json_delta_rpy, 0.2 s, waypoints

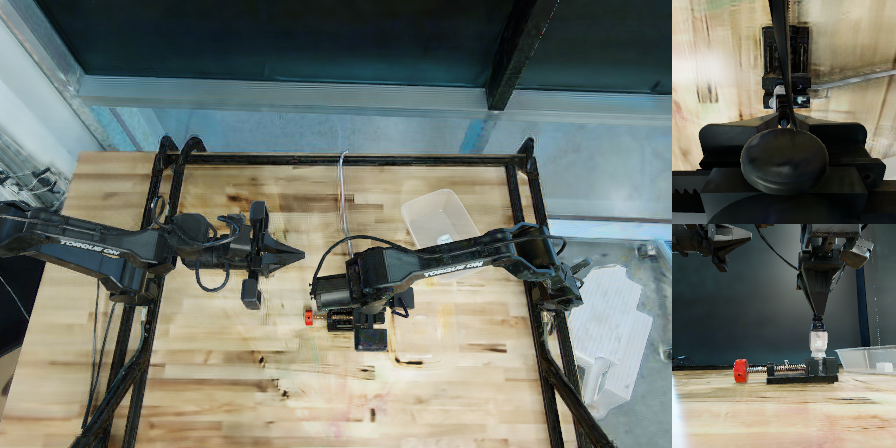R 415 56 115, 2 -4 -100, 2 -100 4, 10. Camera 472 299 1040, 1 -42 -91, -100 -2 0

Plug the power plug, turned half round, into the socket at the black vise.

{"arm": {"position": {"x": 0.3, "y": 0.1, "z": 0.4}, "rotation": {"roll": 0.0, "pitch": 0.4, "yaw": 0.0}, "grip": 0.38}}
